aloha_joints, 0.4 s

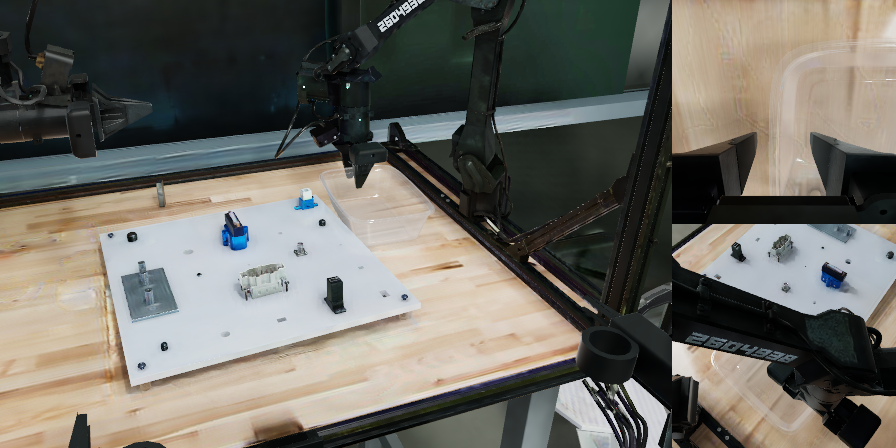R joints -45 89 51 -53 0 -44, 170 -173 43, -1 1 -100, 3 100 1, 45. Camera 577 846 522, -30 -83 -47, -94 34 0
[-0.791, 1.557, 0.894, -0.918, -0.003, -0.765, 0.56]

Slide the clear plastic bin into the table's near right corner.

[-0.791, 1.558, 0.894, -0.923, -0.003, -0.765, 0.01]
